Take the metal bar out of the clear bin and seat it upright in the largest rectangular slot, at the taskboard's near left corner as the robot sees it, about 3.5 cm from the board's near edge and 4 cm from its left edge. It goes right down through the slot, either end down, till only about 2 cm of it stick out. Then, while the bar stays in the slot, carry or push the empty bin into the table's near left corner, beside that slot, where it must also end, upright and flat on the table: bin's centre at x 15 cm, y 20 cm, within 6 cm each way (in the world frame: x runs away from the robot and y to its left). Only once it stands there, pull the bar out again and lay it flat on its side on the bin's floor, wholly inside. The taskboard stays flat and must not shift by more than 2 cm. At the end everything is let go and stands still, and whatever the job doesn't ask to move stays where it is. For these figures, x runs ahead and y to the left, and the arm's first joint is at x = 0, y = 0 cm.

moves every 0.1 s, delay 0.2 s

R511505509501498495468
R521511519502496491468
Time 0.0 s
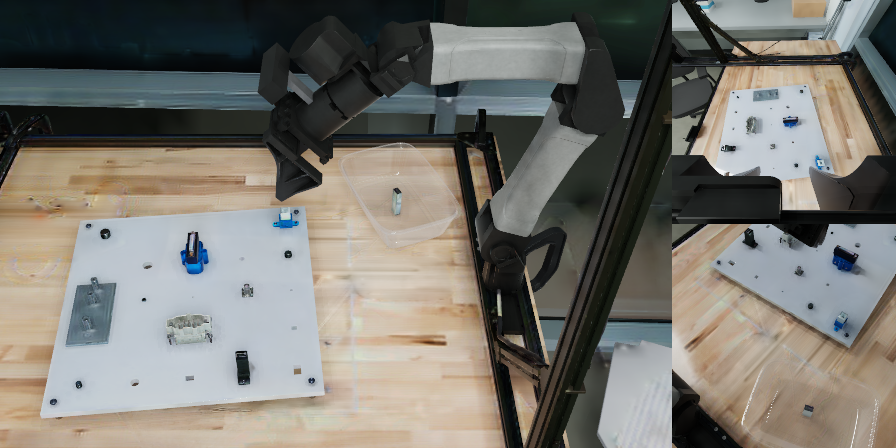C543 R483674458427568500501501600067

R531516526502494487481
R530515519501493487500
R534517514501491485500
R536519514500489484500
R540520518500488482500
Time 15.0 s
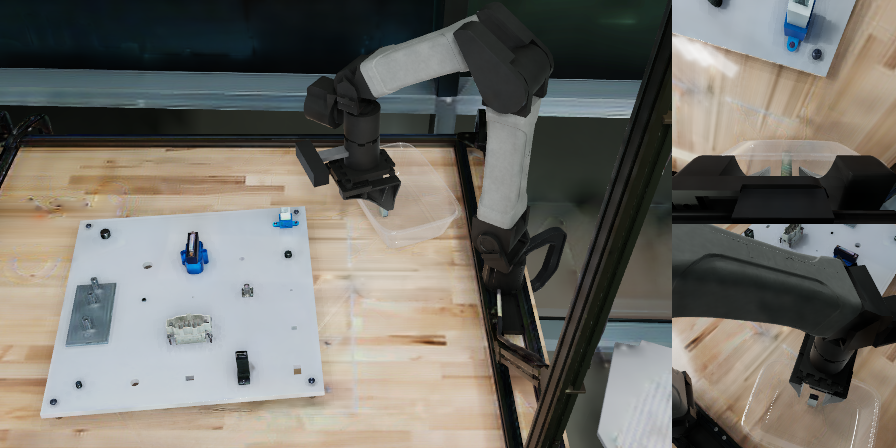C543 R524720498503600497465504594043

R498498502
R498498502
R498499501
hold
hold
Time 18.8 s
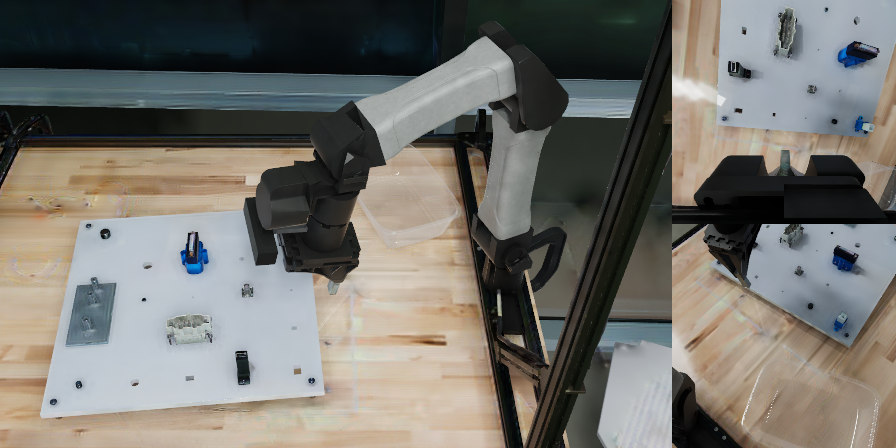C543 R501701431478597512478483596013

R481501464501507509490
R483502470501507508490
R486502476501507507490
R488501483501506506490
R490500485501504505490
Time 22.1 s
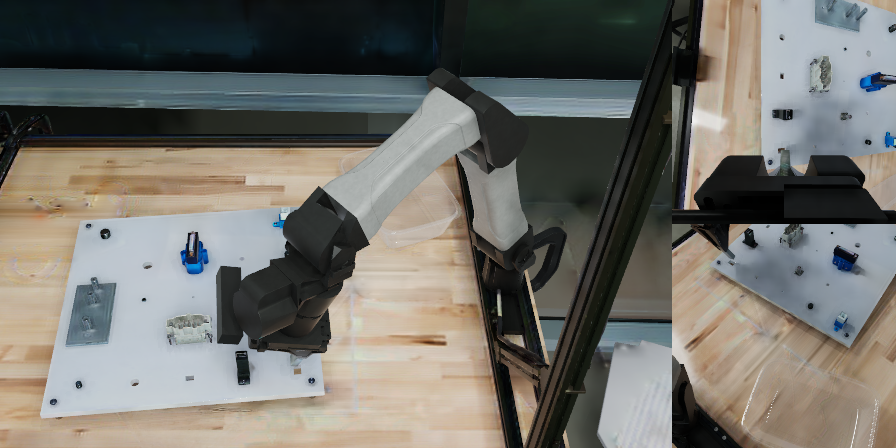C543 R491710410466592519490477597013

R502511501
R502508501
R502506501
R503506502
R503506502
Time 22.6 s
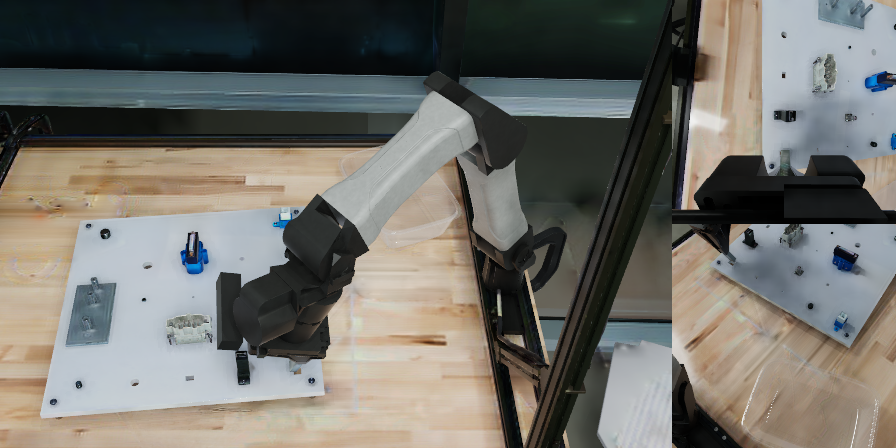C543 R490712409466592519490477597013

R503506502
R503504502
R502502501
hold
hold
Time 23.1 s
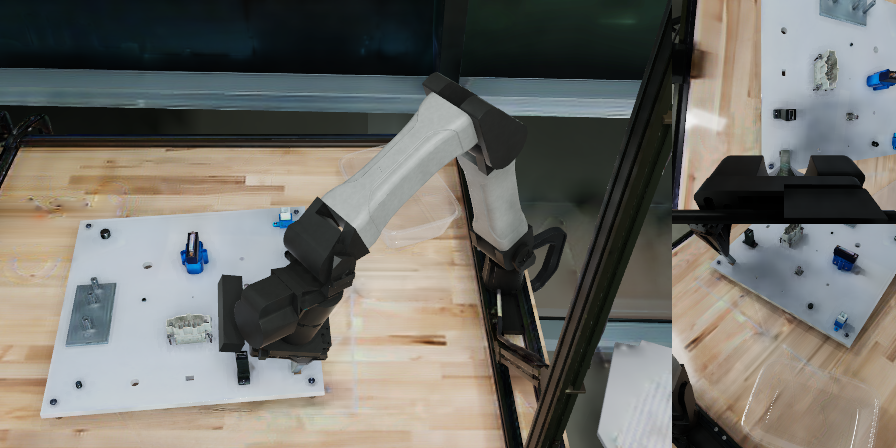C543 R491713410467592519490476597013

hold
R505501497
R509502494
R511503492
R513504490
R511503492497500498490
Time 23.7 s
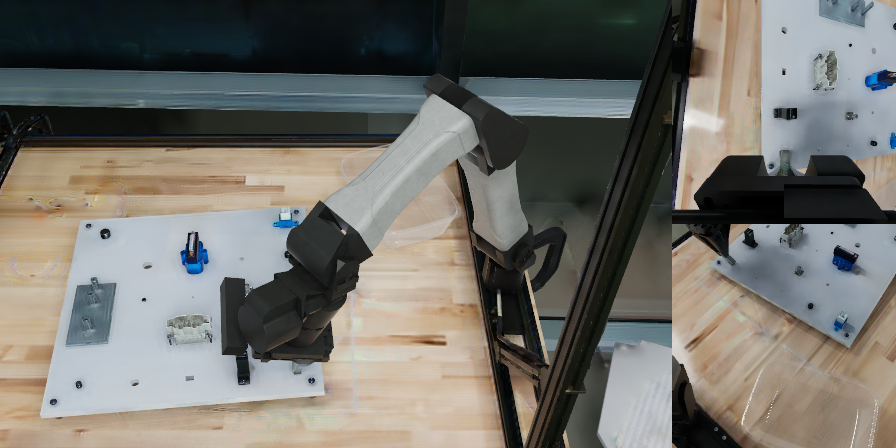C543 R492714409464591522490473596013

R512502492496500497490
R511503492494501493490
R511503492492501490490
R509504493489502485490
R508504493487502481490
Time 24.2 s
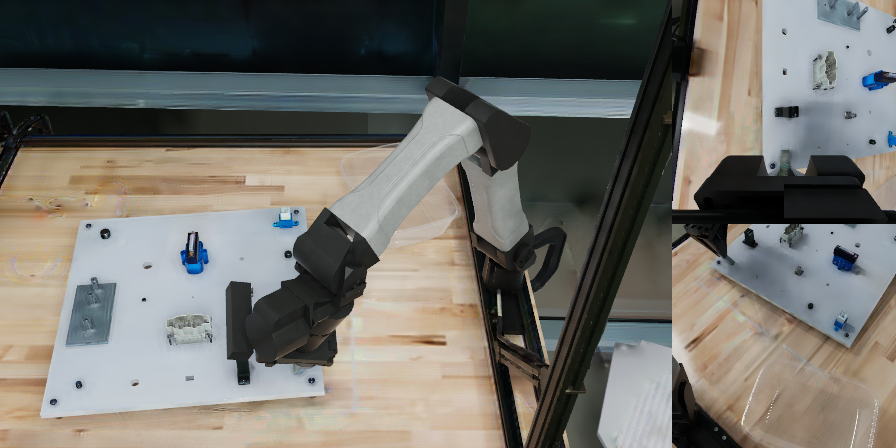C543 R492714409463590523491472596013

R507505493485502477490
R505506494484501475490
R502508496484500474490
R500509497484499475490
R502508496488498481490
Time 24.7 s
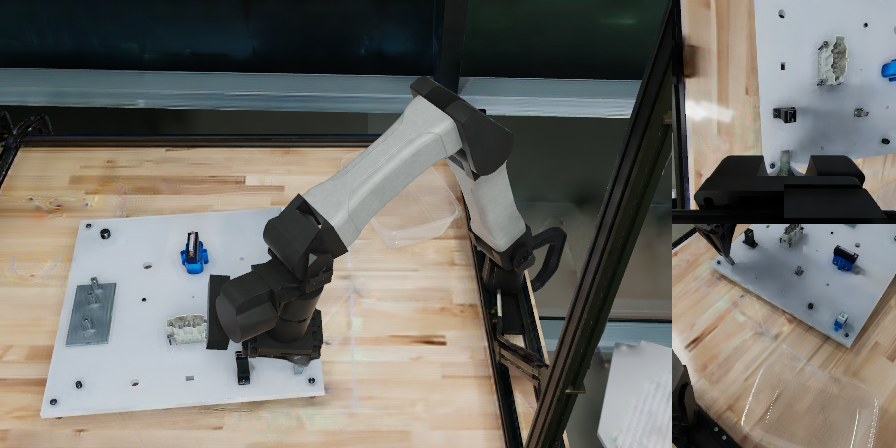C543 R490715410486598511492487599013

R501508497491498487490
R501506498493498491490
R499503499494498492490
R500499498494498494490
R500500498495498495490
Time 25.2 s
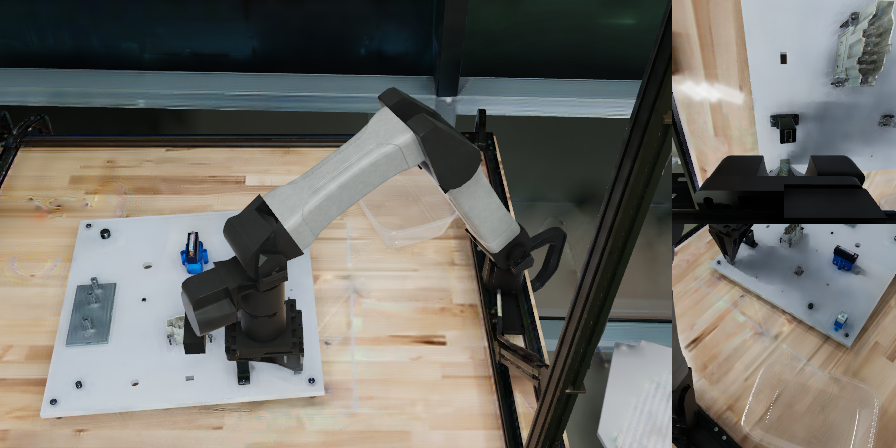C543 R489719411498600506491494599013

R499502498495499497490
R499504498496499497490
R499503498496499497490
R499502498497499498490
R499501498497499498490
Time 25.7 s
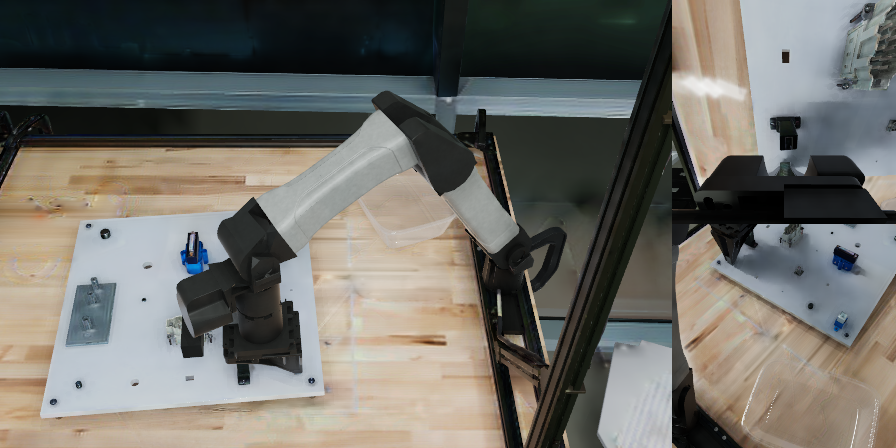C543 R489720411501600504490496599013

R499500498497500499490
R499500498497500499490
R499500498497499499490
R499500498497499499490
R499499498497500499490
R499499498
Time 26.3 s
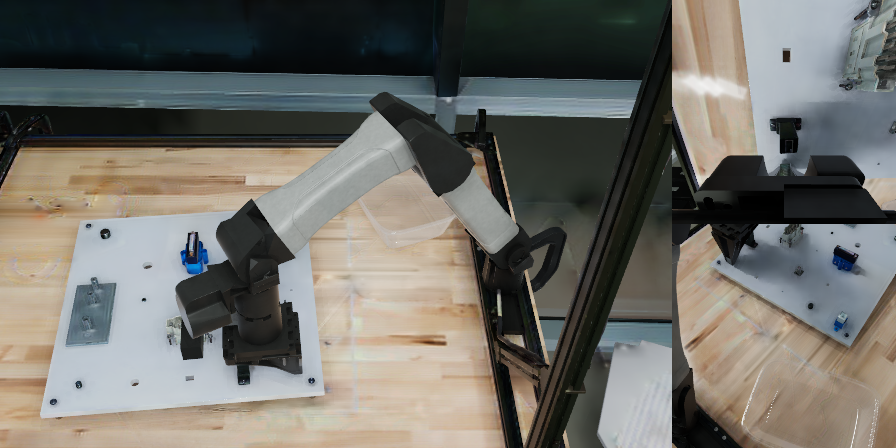C543 R489720411502600503490497599013

R499499498
R499499498
R499499498
R499499498
R499499498500500500527
R499499498500500500527
R499499498499500500525
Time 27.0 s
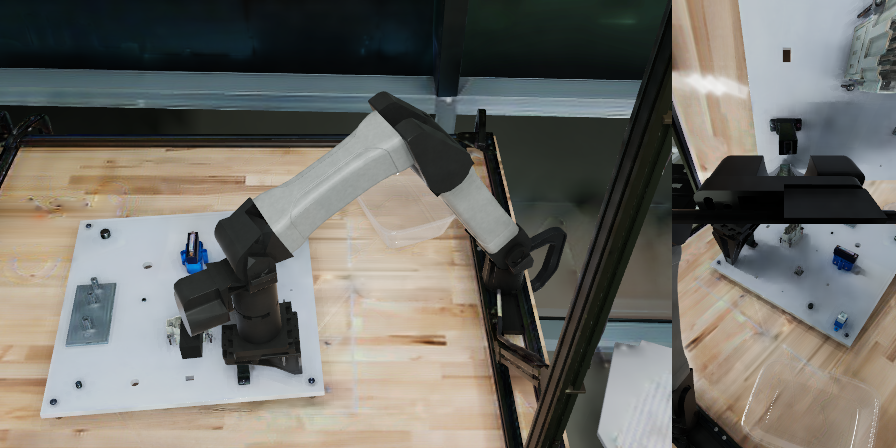C543 R489721411503600501490499599014

R500500502
R501501503
R501501503
R501500503
R500500503
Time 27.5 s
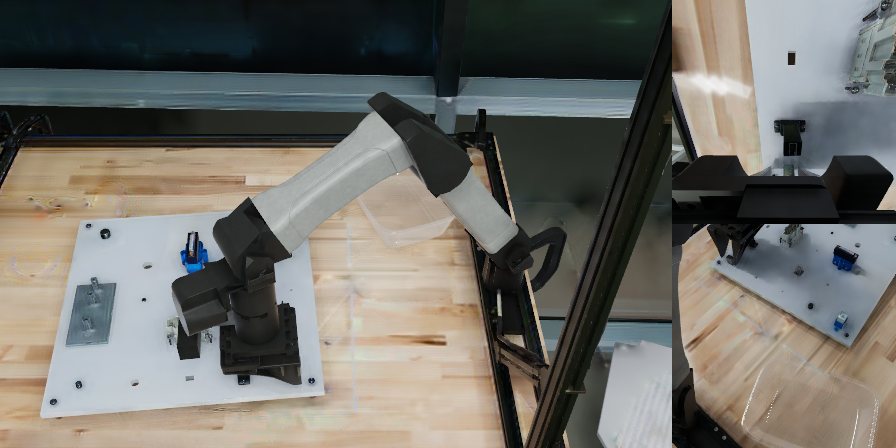C543 R488720410503600499490501599040

R501485503
R501470503
R510459515503499501500
R521455528504497501500
R534465540506496500500
R537474546506496500500
R535484546506495500500
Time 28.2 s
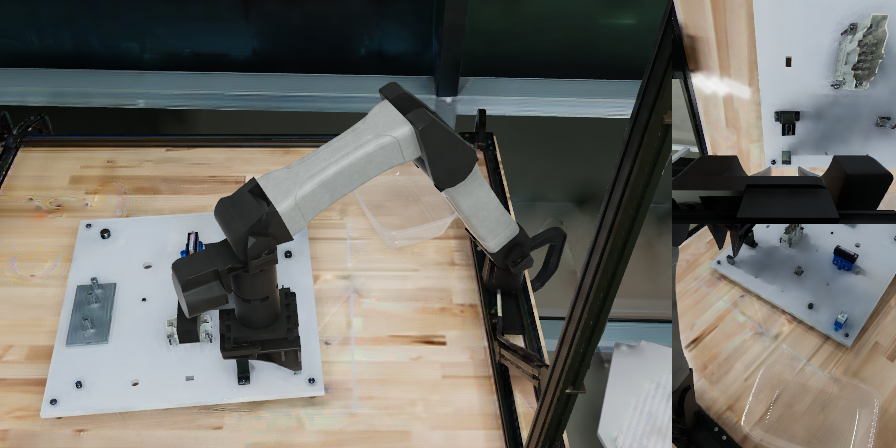C543 R493709416503600501488499599040

R523491533504496501500
R520494531504495502500
R521493532503495503500
R525492537504495503500
R518491530503496504500
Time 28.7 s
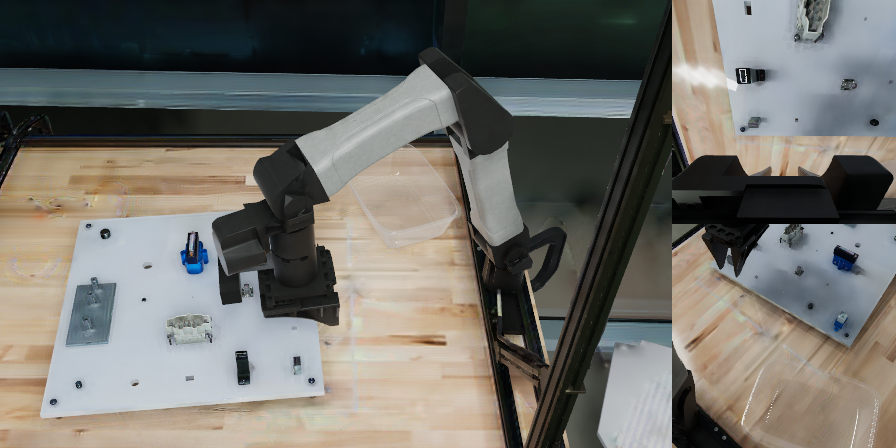C543 R503708428505600506484495599040

R516492529503495505500
R519494531503494504500
R525495537504494503500
R519494530504495503500
R518494530504495504500
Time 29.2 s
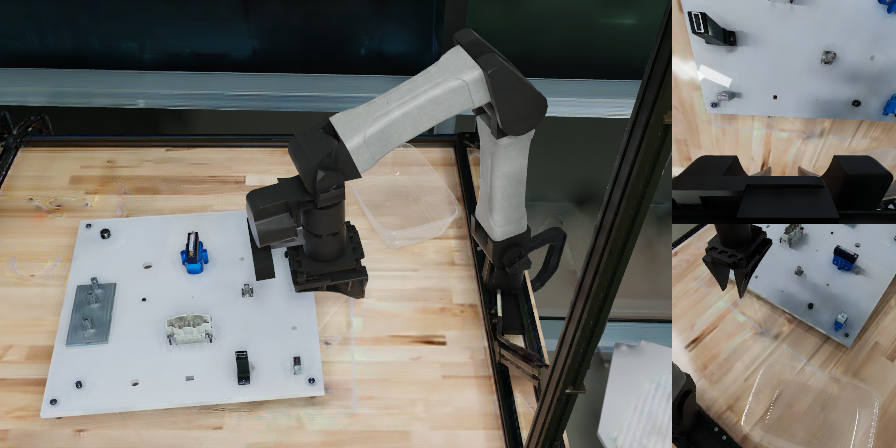C543 R512706440503599510481491598040

R520495532504494503500
R527496538504494502500
R520495531504495502500
R520495530504494502500
R523496532505494502500
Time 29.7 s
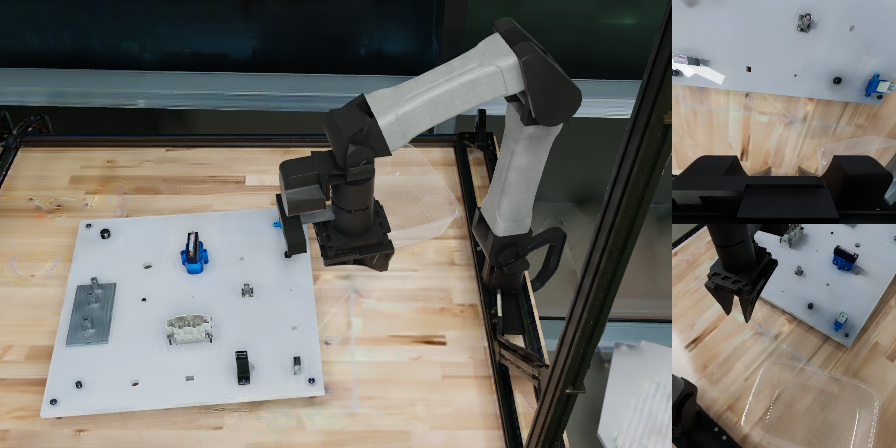C543 R520705453500599513477487597040

R530497537505494501500
R523496530504495501500
R522496529504494501500
R522498528505493500500
R525499529505494500500
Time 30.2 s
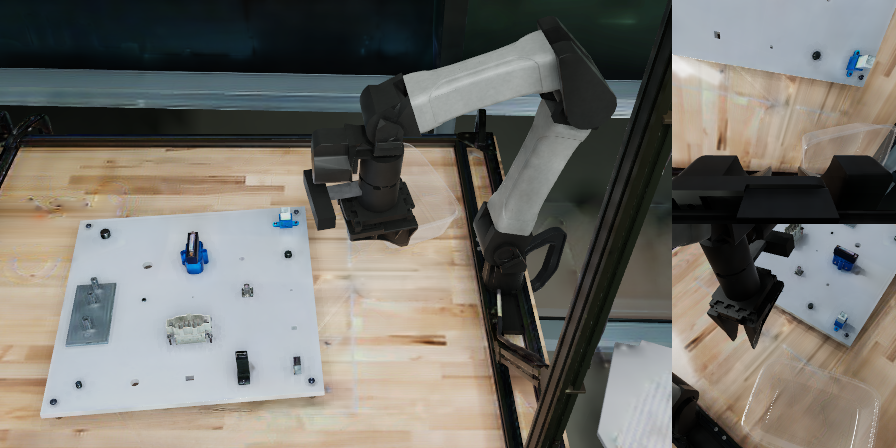C543 R528704464497599516474484595040

R521498526505494500500
R516499520504494499500
R514503516503494499500
R513506513503495499500
R511506511503496500500
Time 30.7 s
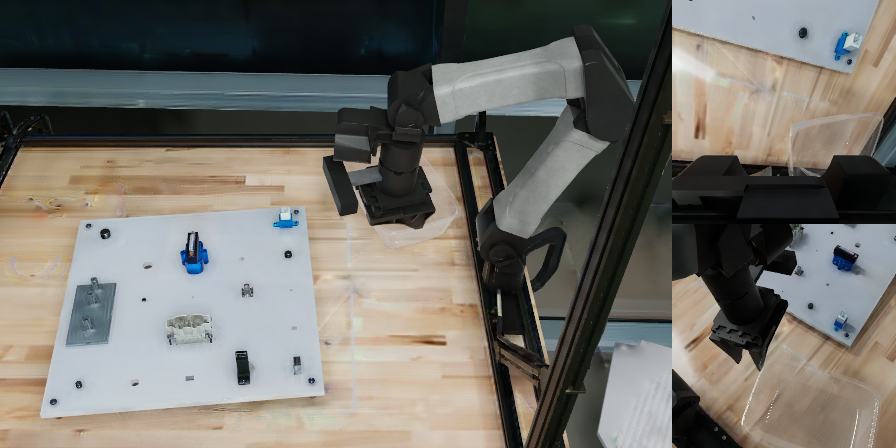C543 R534704472496598519470481594040

R507505510503496501500
R505505509503497501500
R505505509503497501500
R505506509503497501500
R504504508503498502500
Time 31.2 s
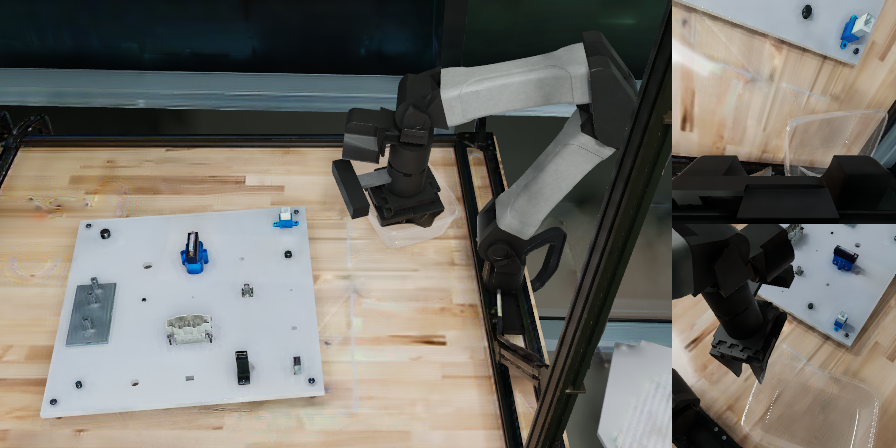C543 R537707475496598520467480592040

R503502506502498502500
R501500504
R501500503
R502501503
R502501502
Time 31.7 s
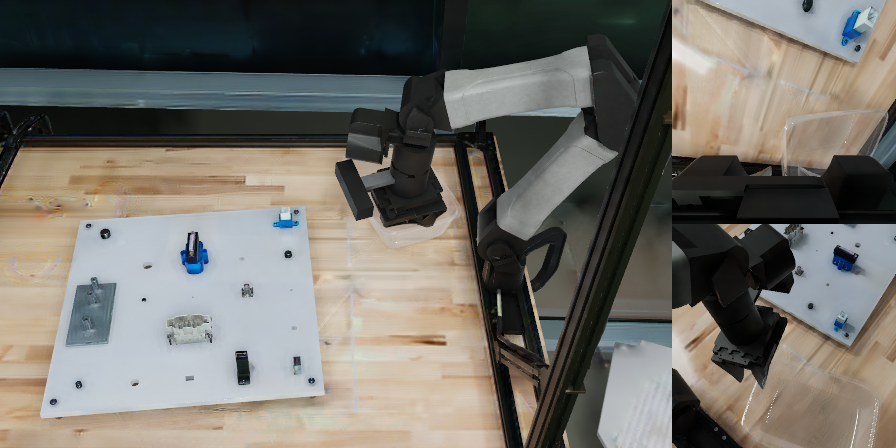C543 R537707476495598521466479592040

R502500502
hold
hold
hold
hold
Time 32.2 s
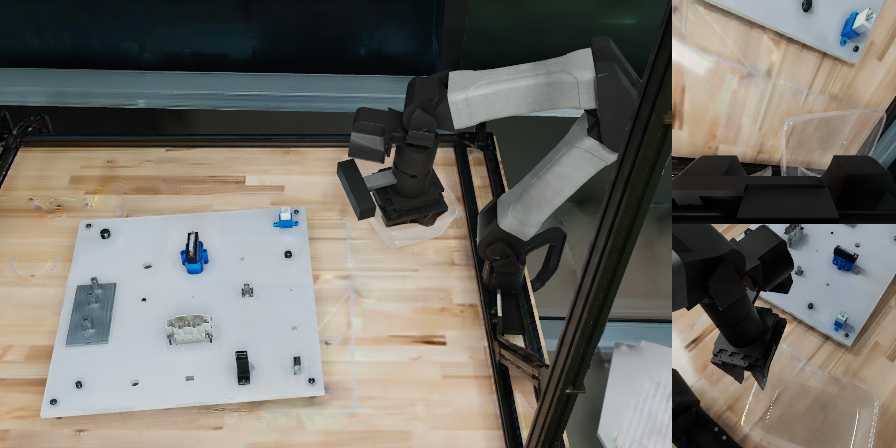C543 R538707477494598521466478591040

hold
R500508501
R499515502500502500500
R498518502
R496516502
R494511502
R494509502
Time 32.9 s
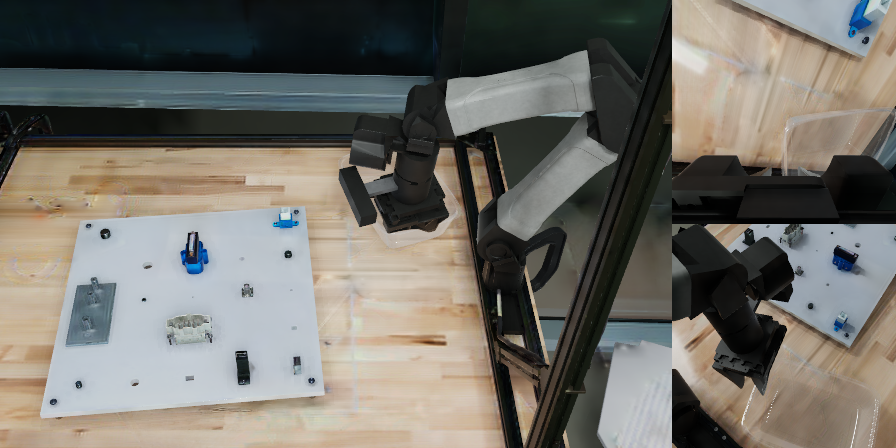C543 R538712477495598522467478592040

R495509502
R496510501500501500500
R498511501
R497510501
R497507501
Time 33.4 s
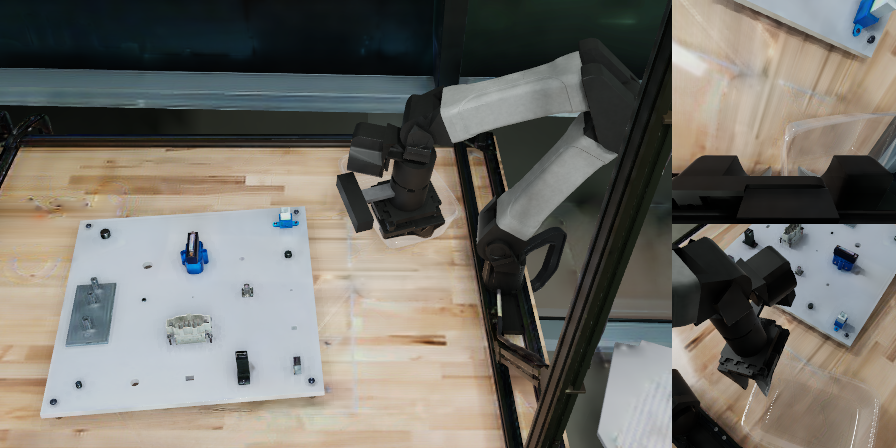C543 R537716478494597522468477592040

R497504501
R498502500
R499502500
hold
R501502500
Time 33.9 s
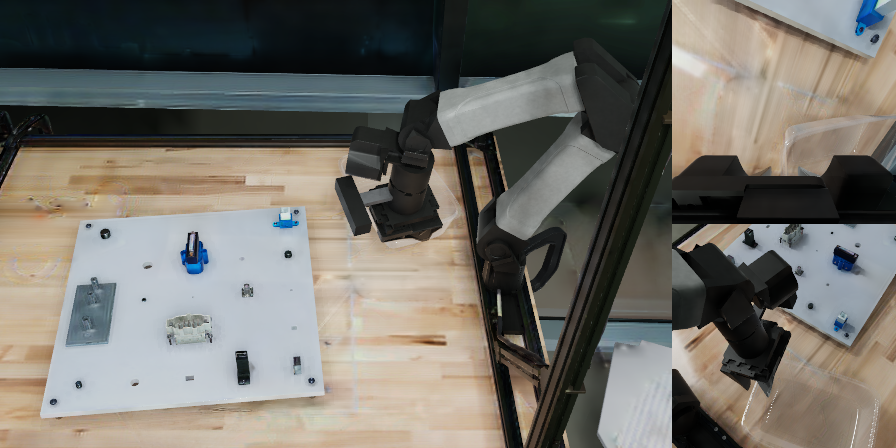C543 R537717478494597522468477592040

hold
hold
hold
hold
hold
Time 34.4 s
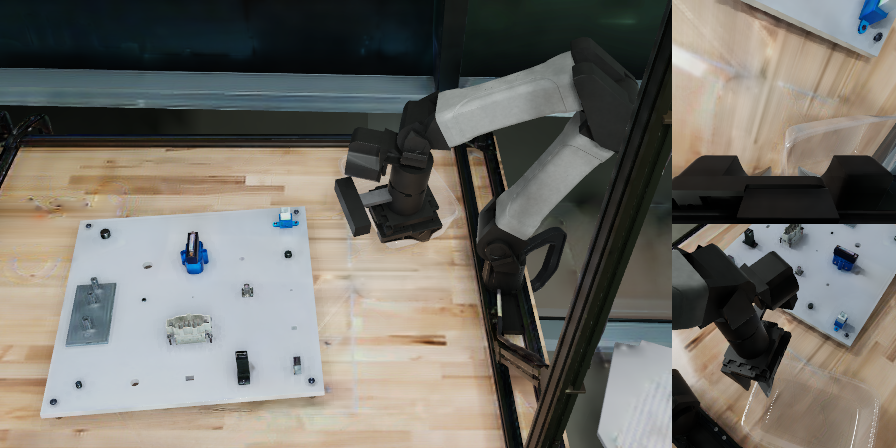C543 R537717478495597522468477592040

R500500500500500500495
R500500500500500500495
R500500499500500500490
R500500499500500500490
R500500500500500500490
R500500500500500500491
R500500500500500500490
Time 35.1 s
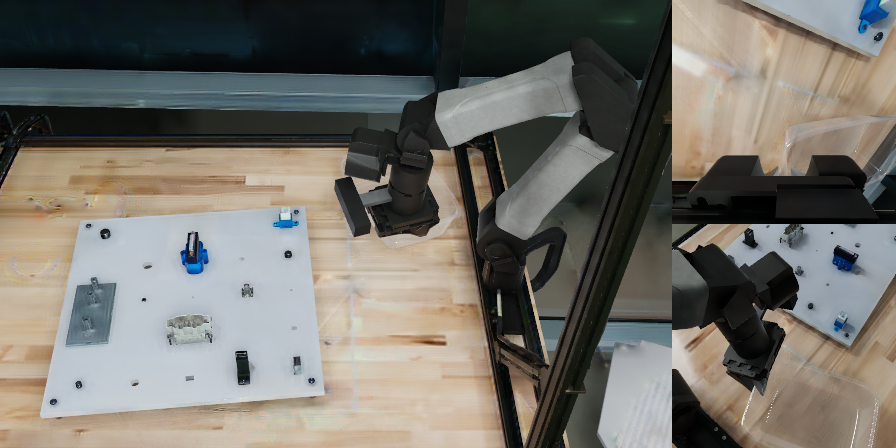C543 R537717478495597522468477592017

R500500500500500500494
R500500499500500500495
R500500499500500500495
R500500499499500500495
R500500499499501499495
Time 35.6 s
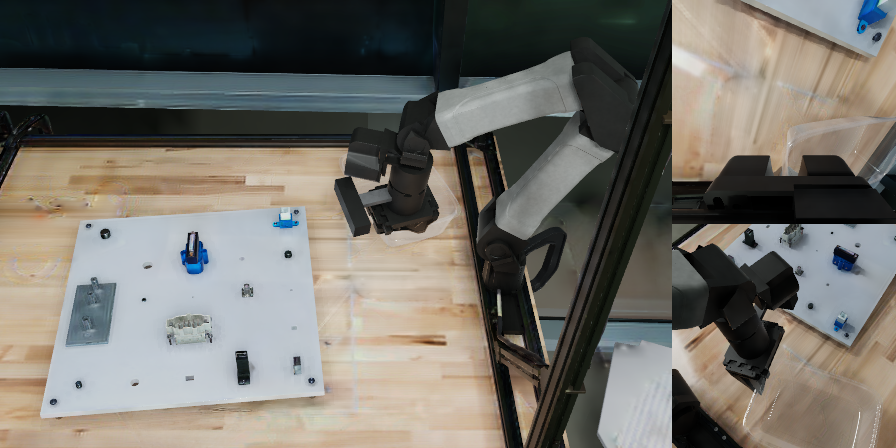C543 R537717478495597523468477592007

R500500499499501499495
R499499487499502500505
R499498475499503500500
R499498462499505500500
R500497456499509500500
R500496458498511500500
